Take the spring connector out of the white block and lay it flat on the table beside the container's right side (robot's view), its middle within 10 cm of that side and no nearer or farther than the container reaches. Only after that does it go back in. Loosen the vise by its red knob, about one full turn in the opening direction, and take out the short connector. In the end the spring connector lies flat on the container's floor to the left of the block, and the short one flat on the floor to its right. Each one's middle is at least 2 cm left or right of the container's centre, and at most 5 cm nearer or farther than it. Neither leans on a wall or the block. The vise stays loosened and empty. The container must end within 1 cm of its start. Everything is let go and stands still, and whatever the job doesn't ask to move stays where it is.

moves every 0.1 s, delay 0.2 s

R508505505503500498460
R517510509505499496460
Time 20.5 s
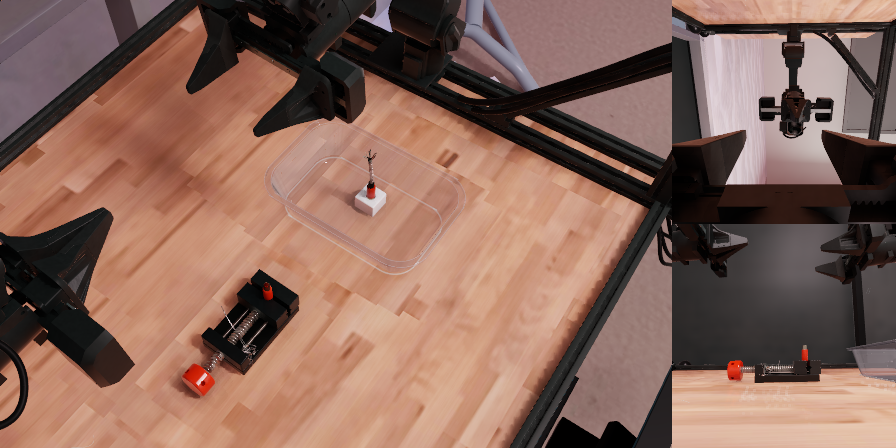C556 R473623363438512422578500438080

R531521517510499492468
R541528523513499489487
R546535526515498488500
R546537527515498488500
R545542526515498488500
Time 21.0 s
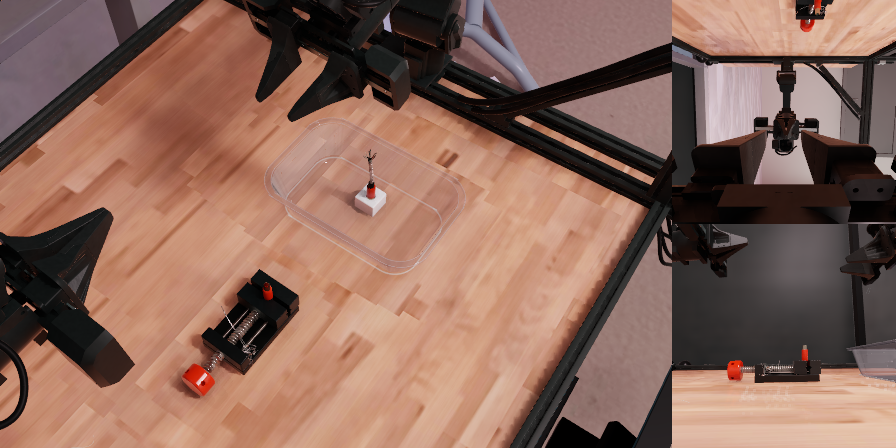C556 R486630371442530424579501439036

R544545525514499488500
R540548522513499489500
R536549519513498489500
R522547510511498491500
R510546502510499493500
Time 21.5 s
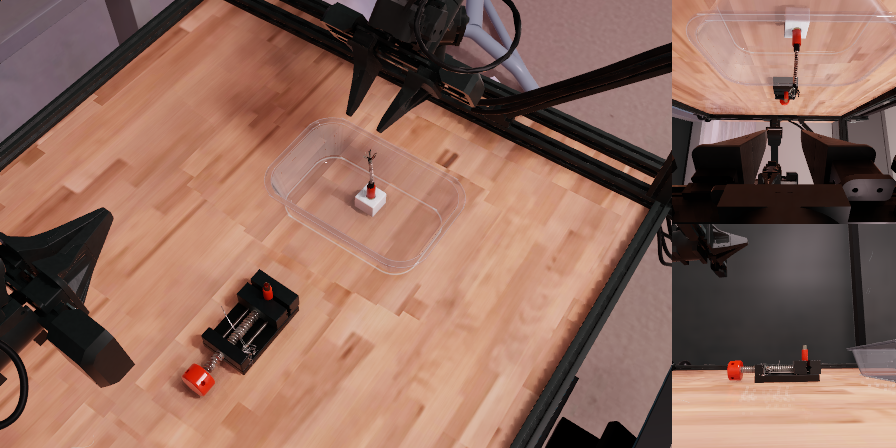C556 R508650384452557434582501442036

R502538497507499496500
R499528497505499497500
R498514498
R500505500
hold
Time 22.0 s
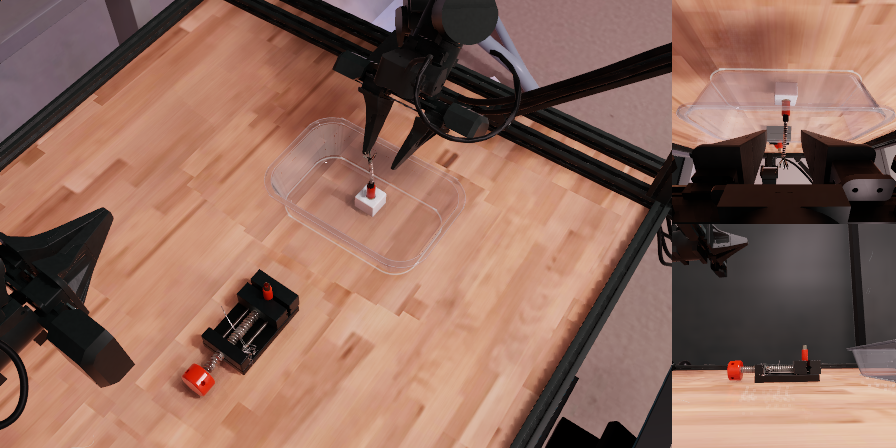C556 R512668385459569441582501443036

hold
hold
hold
R497505495500501500488
R494509490499501500488
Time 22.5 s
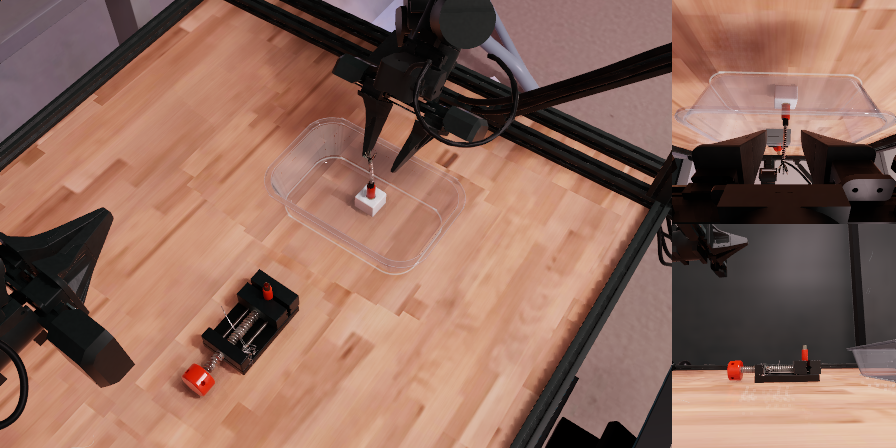C556 R512669385459570441583501444036

R493512489499500500492
R494512489
R495509492
R496507494
R498504497
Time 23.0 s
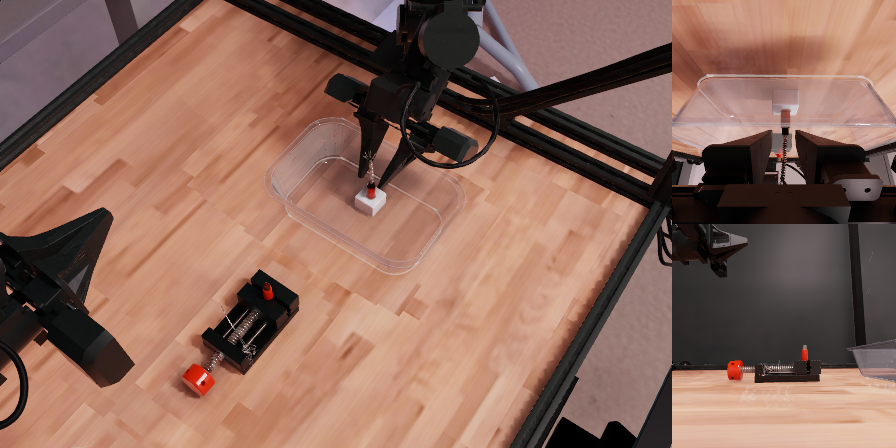C556 R509673381459569441582500442024

hold
hold
hold
hold
R500500500500500500476
R500500501500500500476
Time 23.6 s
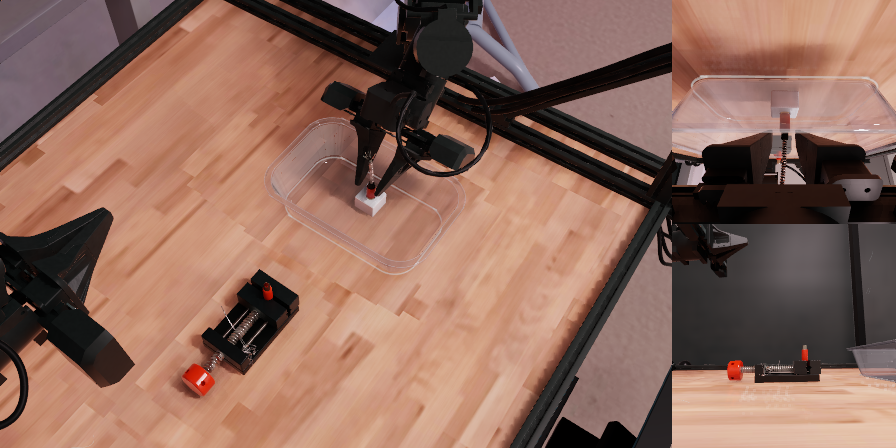C556 R508674380459569441582500443024

R501500500500500500488
R500500500500500500491
R500501500500500500491
R500500500500500500491
R500493501
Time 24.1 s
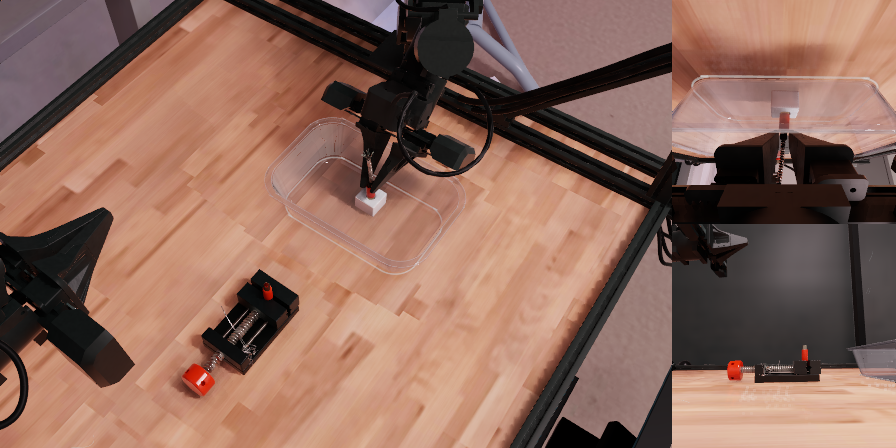C556 R508674380459569441582500443009

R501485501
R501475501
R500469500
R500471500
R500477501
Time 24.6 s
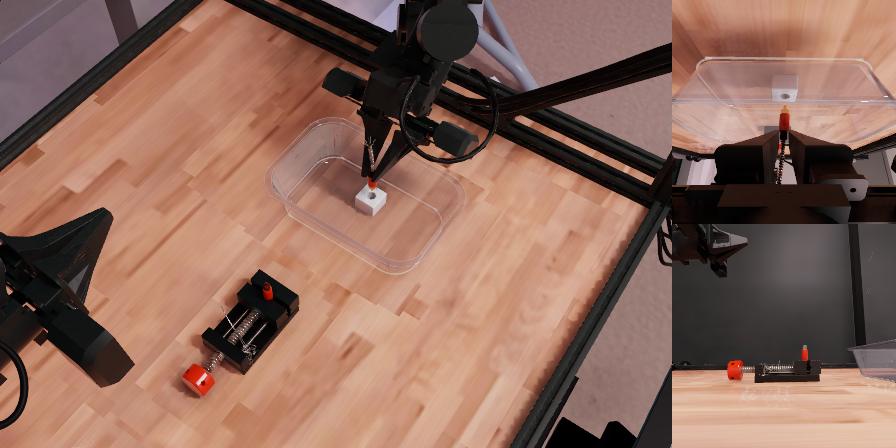C556 R509667380459570441582500443009

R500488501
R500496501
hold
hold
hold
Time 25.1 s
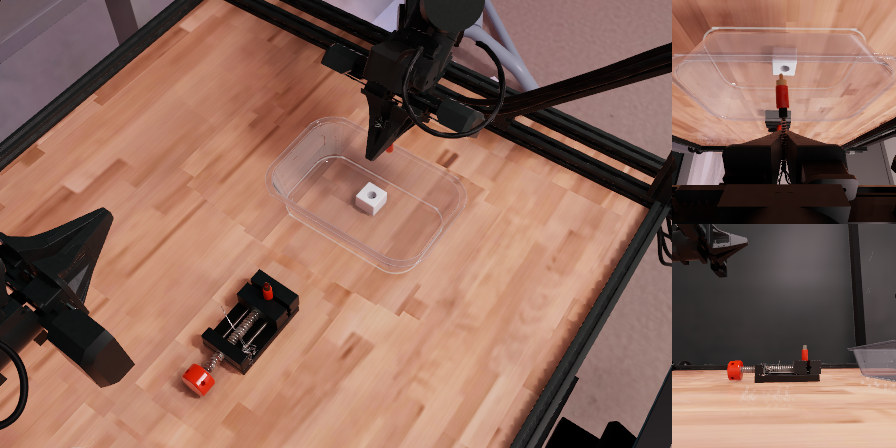C556 R509660380459569441582500443000

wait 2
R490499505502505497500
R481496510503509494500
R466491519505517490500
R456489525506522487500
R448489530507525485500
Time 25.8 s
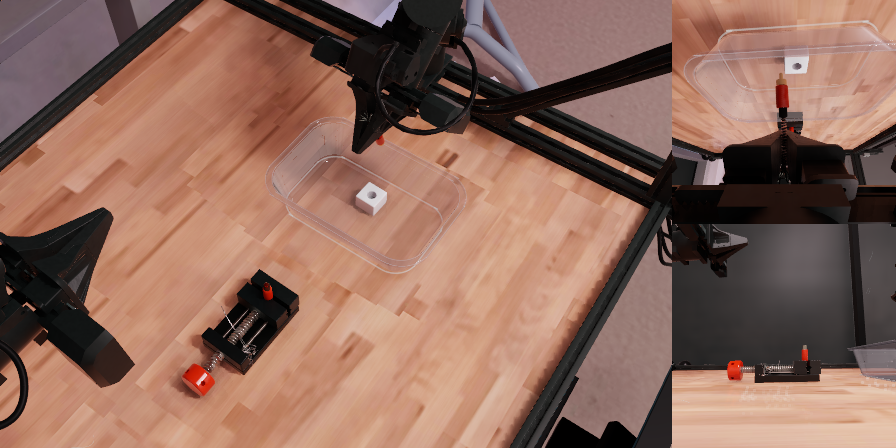C556 R503659383457574448576497435000

R447491531507526484500
R447502530507527484500
R448512530507527484500
R456529525506525485500
R464540520505523485500
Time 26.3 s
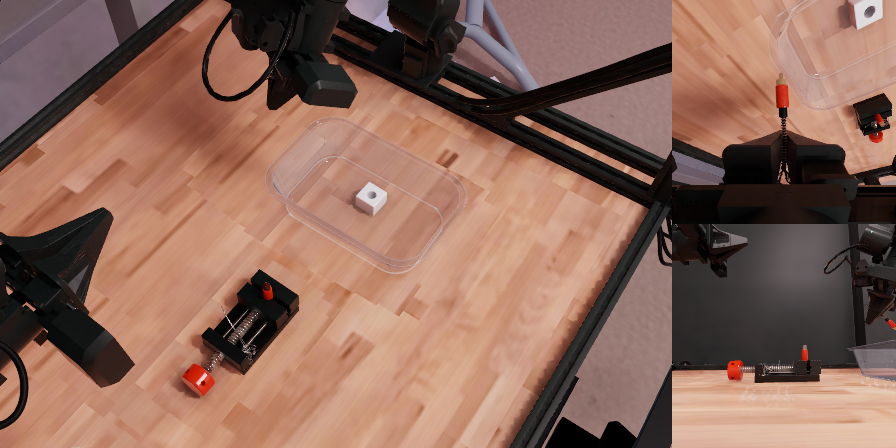C556 R478656397462590477538492408000

R481547511505522485500
R490545505505522487500
R497538500504516491500
R498531500502510494500
R499520499501504497500
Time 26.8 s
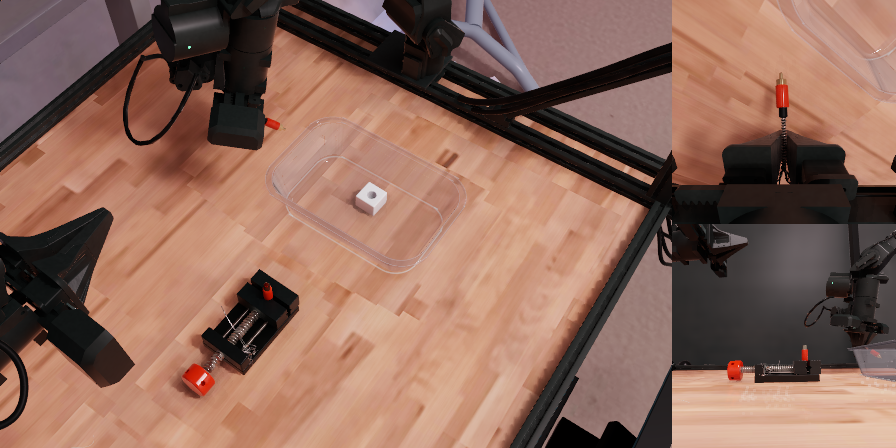C556 R466676404480598499498498400000

R500513500
R500506499
R499502500
hold
hold
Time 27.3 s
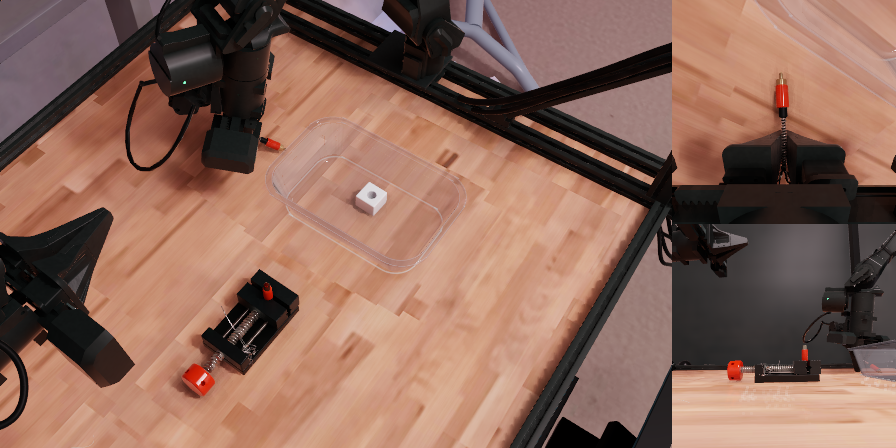C556 R466684404484599501492500400000

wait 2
R500500500500500501540
R500499500500500501540
R501500500500500500533
R500500500500500500513
hold
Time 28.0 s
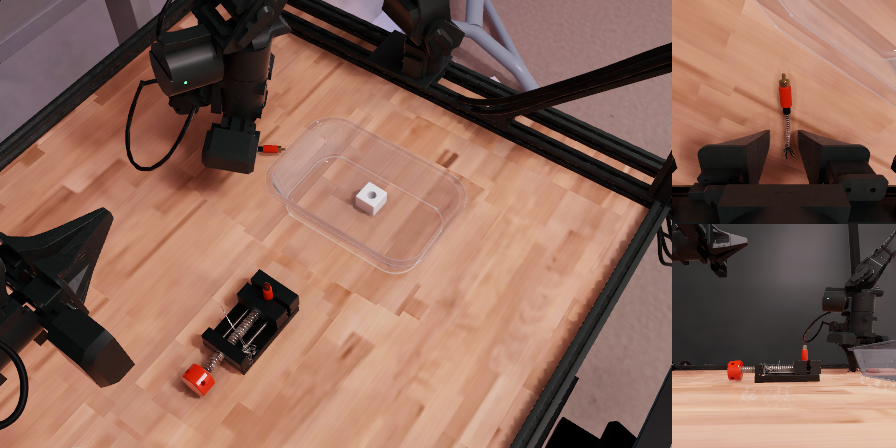C556 R466684404483599502492500400034

hold
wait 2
R500489500500499500500
R500479500501497501500
R500463498503490505500
R501453497506484507500
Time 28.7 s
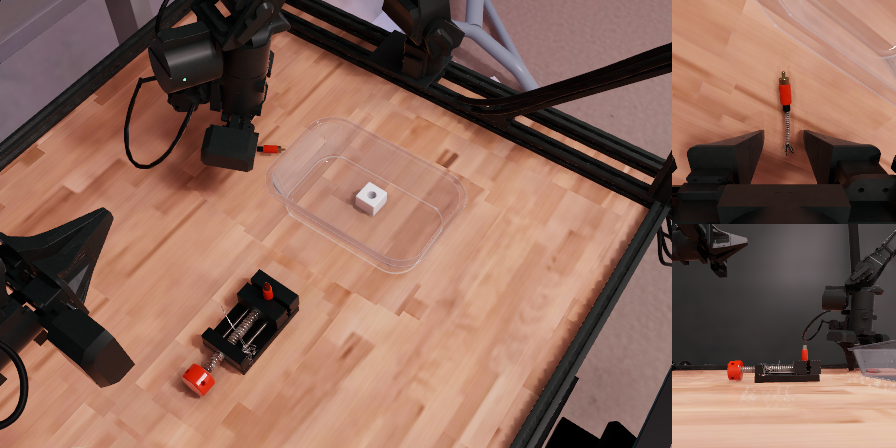C556 R466681404483599502492500400041

R501462474507480508500
R501477453507479509500
R501492439506480509500
R500498437506482508500
R501501435506482507500
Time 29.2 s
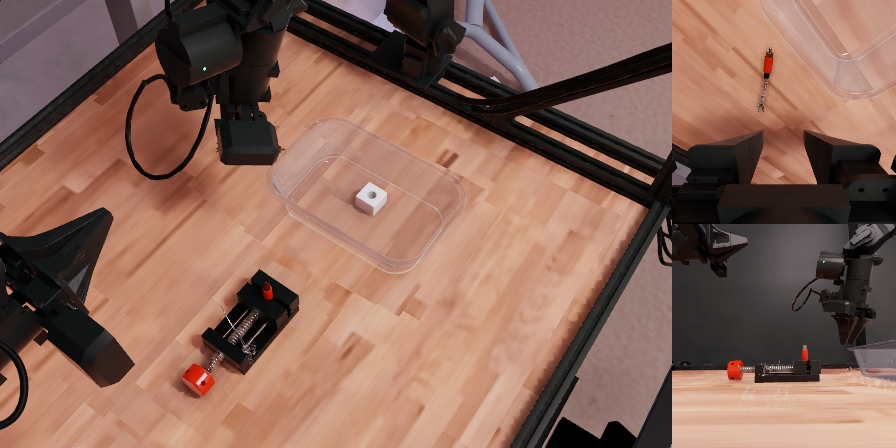C556 R466666391470595504522511403041

R501500435506482508500
R501500435506482508500
R501500435506482508500
R500499435506482508500
R501500435506482508500
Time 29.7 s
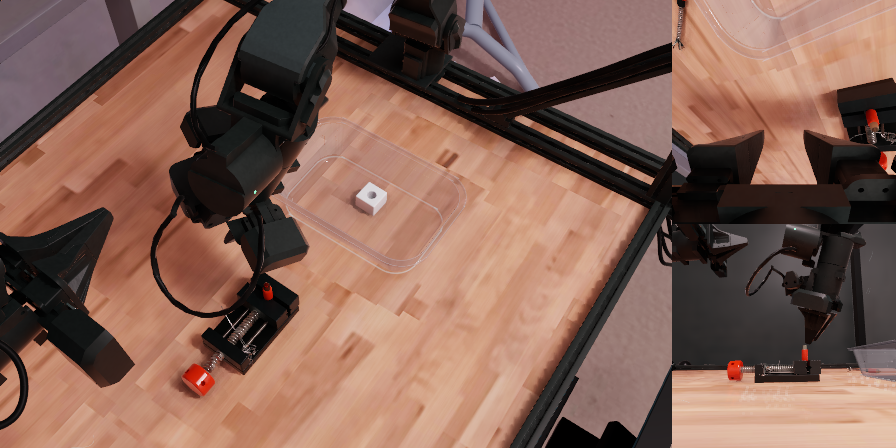C556 R467667359457590502549525417041

R501499436506482508500
R501500436506482508500
R499507447509484511500
R496514459511488514500
R495518481511494513500
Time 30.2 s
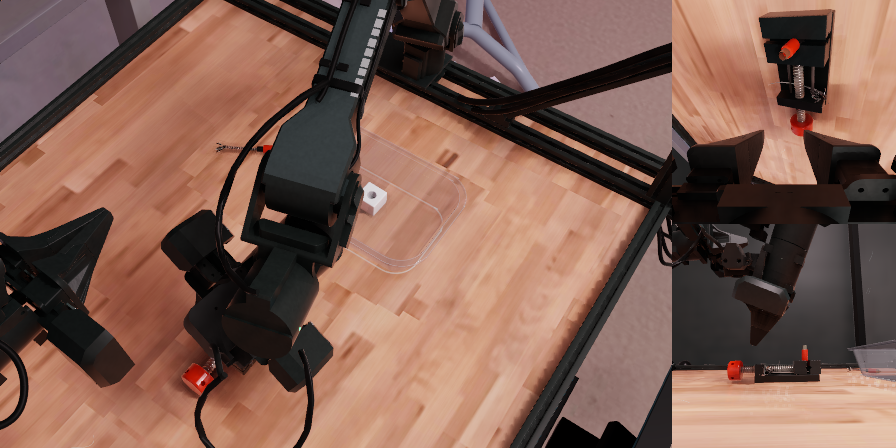C556 R468668327445583495568541439041

R496517495508499510500
R497510502504501505500
R499504501
hold
hold
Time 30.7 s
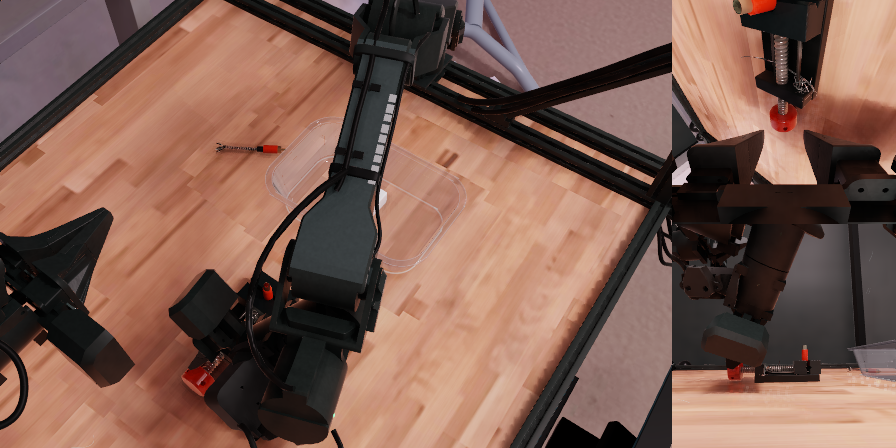C556 R466675320432574501564560452041

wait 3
R495505503
R492511505
R491512506
R494510504
R497504501
hold
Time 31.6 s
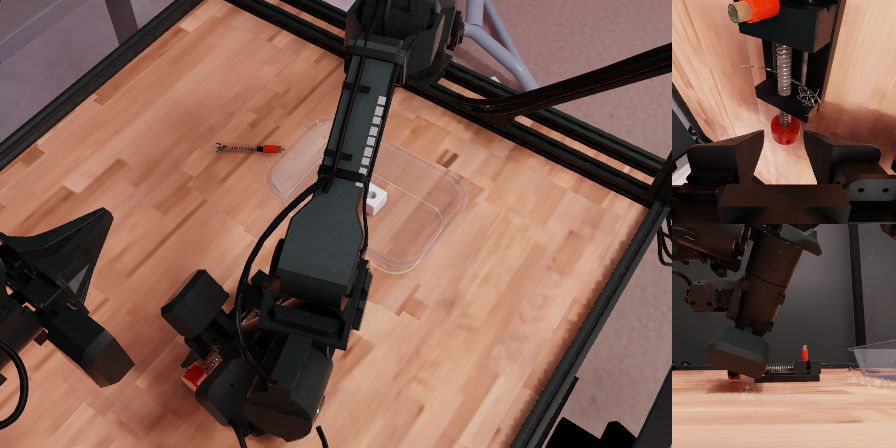C556 R463679322432574501564559452041

hold
hold
hold
R499501501499499499479
R499502501498499498479
R499501500491499489487
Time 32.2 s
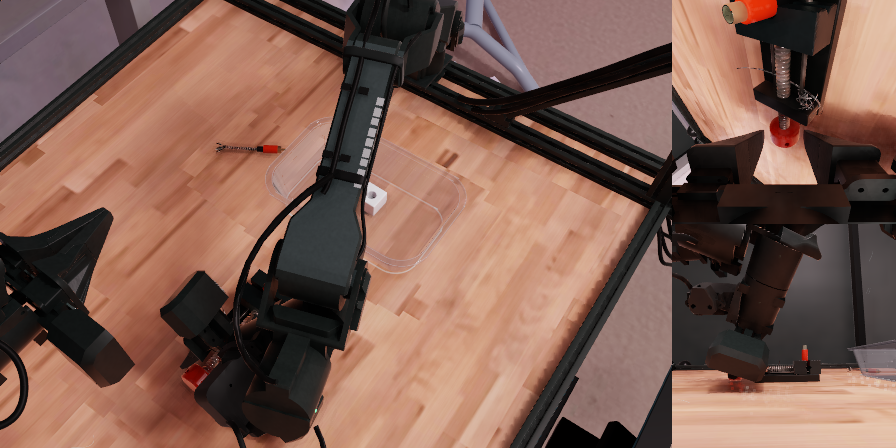C556 R463680322433574500565559452038

R499500500486499481489
R498499500479498474489
R499500500476498470489
R499500500475498467490
R499500500474497466490
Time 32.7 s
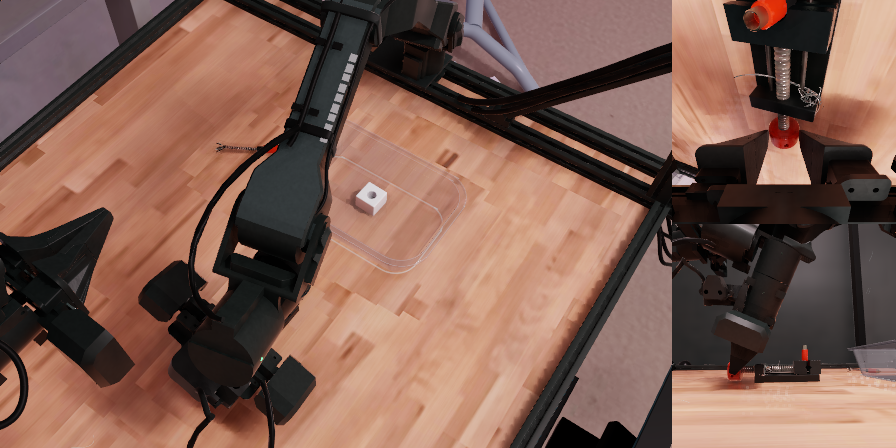C556 R463680322457588481578526442032

R500501500475497468490
R501501501476498469490
R500500501480498475490
R500501500484498479490
R500501500491499489490
